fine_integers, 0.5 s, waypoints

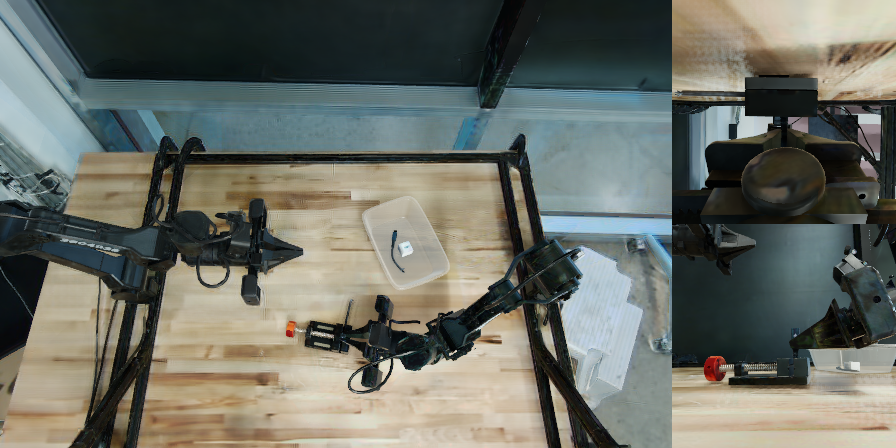R 451 114 55, 93 -20 -32, 21 98 -1, 6. Camera 468 304 1028, 0 -43 -90, -100 0 0
45057,11443,5489,1947,18918,-1480,614

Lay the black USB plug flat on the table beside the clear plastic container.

45145,11411,9106,2045,18813,-1504,0
